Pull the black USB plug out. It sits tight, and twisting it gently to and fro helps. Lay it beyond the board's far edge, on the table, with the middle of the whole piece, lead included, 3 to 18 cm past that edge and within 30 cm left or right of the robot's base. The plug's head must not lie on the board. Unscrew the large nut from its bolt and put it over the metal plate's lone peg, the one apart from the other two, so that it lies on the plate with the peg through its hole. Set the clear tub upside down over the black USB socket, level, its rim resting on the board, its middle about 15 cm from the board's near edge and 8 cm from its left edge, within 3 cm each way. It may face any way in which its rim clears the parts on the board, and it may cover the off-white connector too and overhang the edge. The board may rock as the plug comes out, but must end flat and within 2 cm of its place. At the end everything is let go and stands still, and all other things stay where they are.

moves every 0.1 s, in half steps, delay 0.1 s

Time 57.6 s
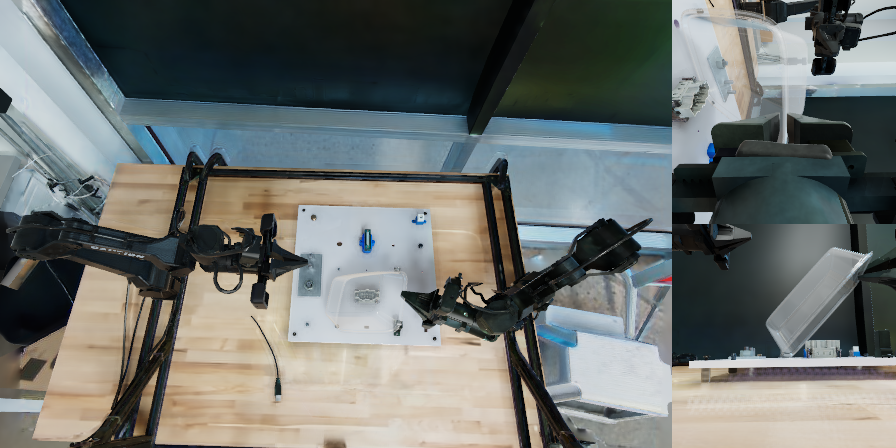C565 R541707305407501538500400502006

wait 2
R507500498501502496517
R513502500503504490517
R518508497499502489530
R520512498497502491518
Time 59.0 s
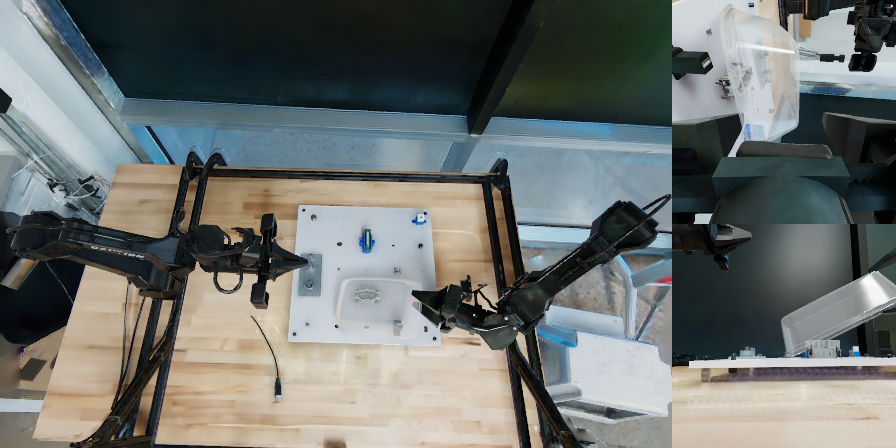C565 R549718304411525538476403509080

R509544499493500487500
R507546498494500486500
R504548499493500483500
R504546501493500483500
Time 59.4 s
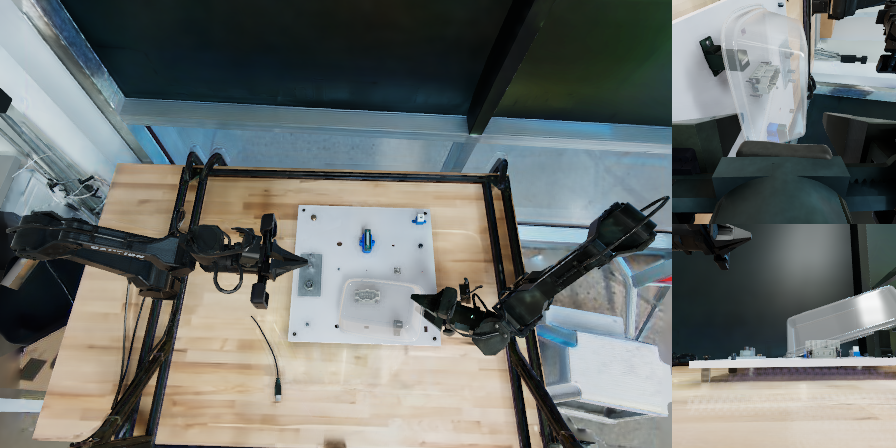C565 R551727304414536537466407513080

R502538501492500485500
R500532500492500485500
R498524499493500487500
R500520500495500490500
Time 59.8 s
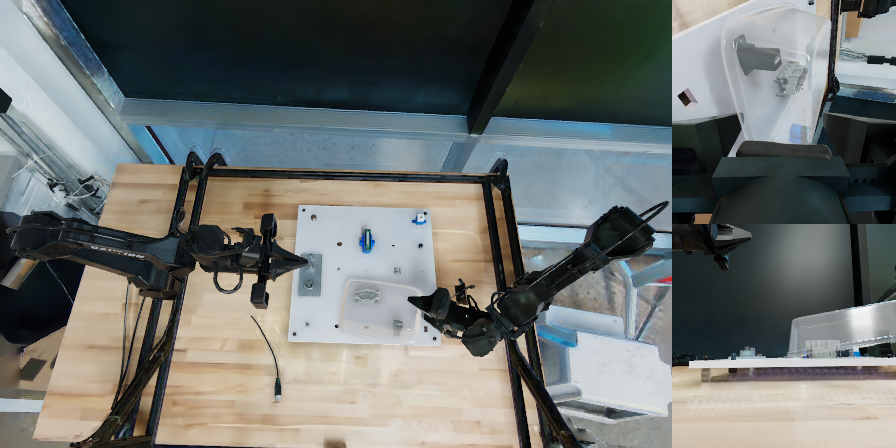C565 R551733304419546535457411517080

R505510497
R511502497
R516502496
R520502498
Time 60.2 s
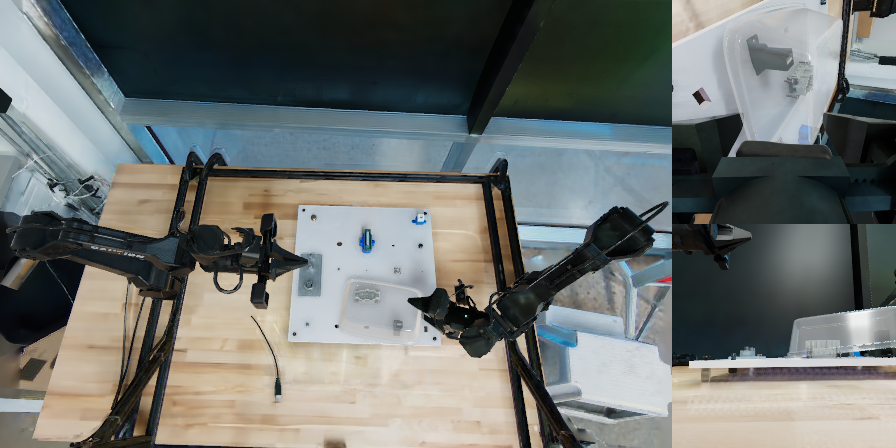C565 R553734303419548535456412518080

R520500496
R522500496
R522500496
R522500496
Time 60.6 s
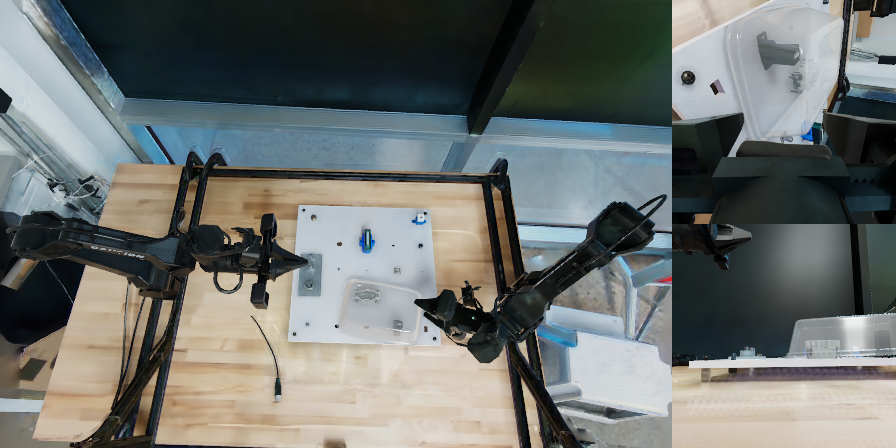C565 R557734302419548535456412518080

R526478496
R529456494
R520428496
R513414498
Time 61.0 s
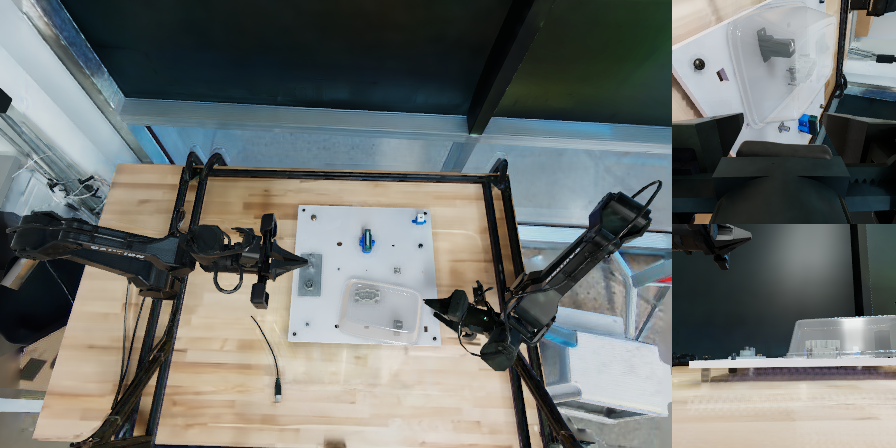C565 R562727301419547535456412518080

R507402498
R506400500
R502436501
R500478500
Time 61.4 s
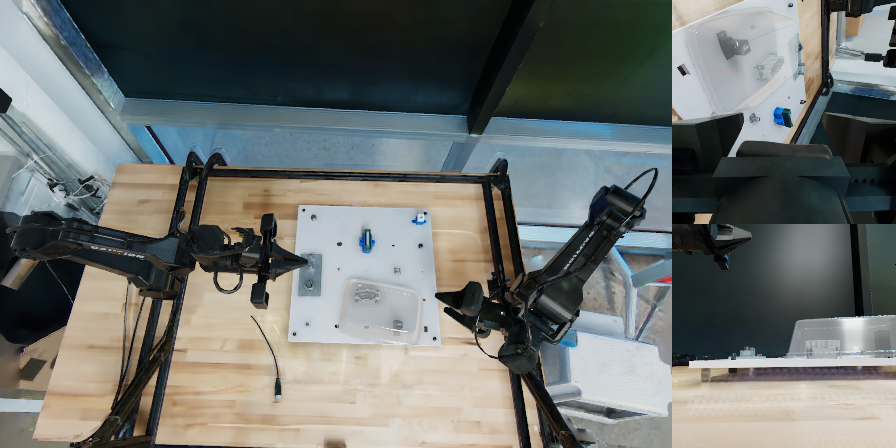C565 R563709301419547535456412518080

hold
hold
hold
hold
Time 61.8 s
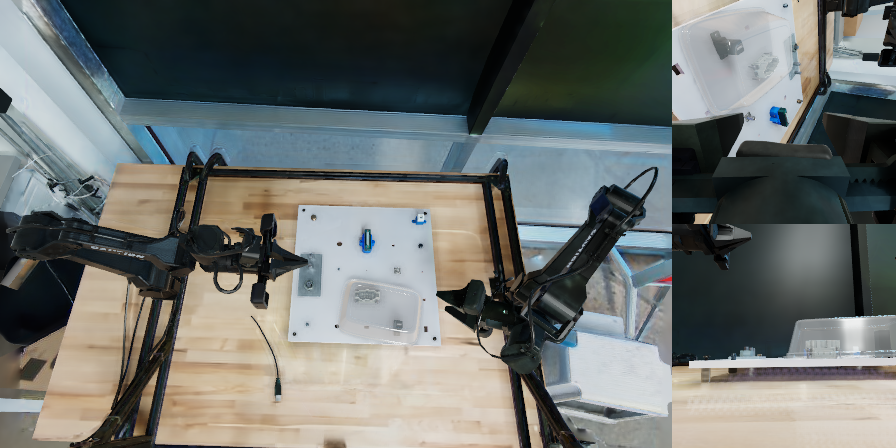C565 R563709301419547535457412518080

hold
hold
hold
hold
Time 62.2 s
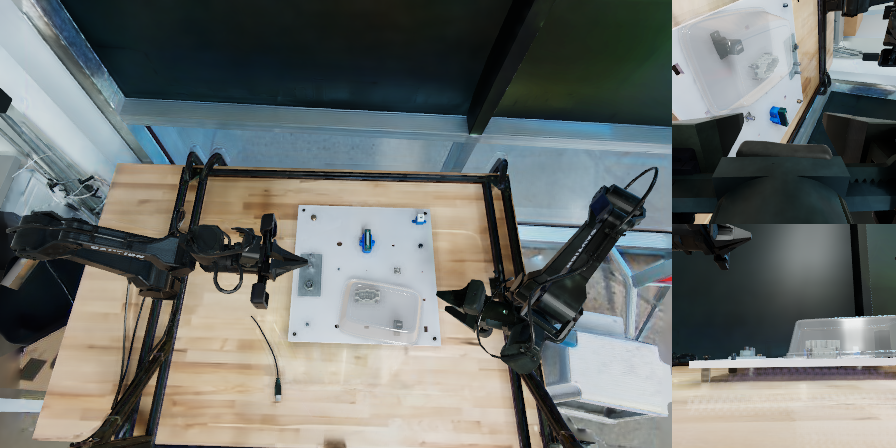C565 R563709301419547535457412518080

hold
hold
hold
hold
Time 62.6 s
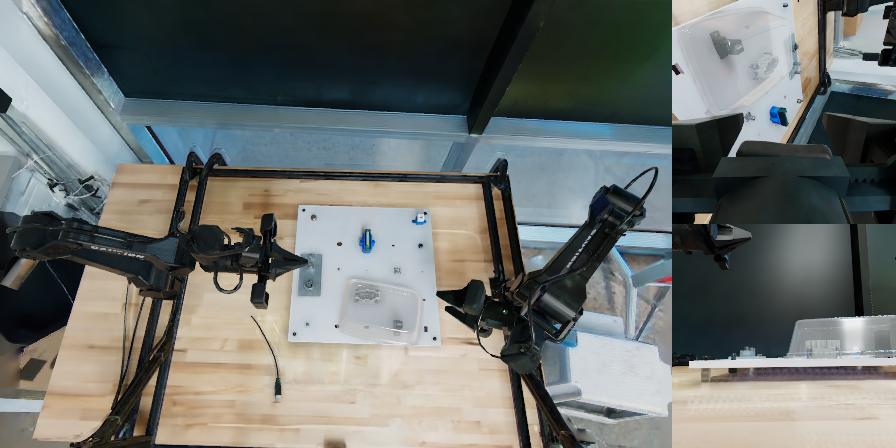C565 R563709301419547535457412518080

hold
hold
hold
hold
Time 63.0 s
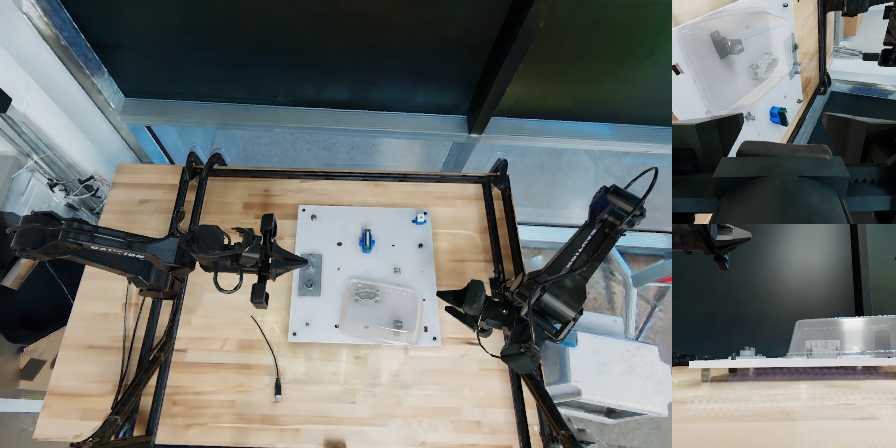C565 R563709301419547535457412518080

done
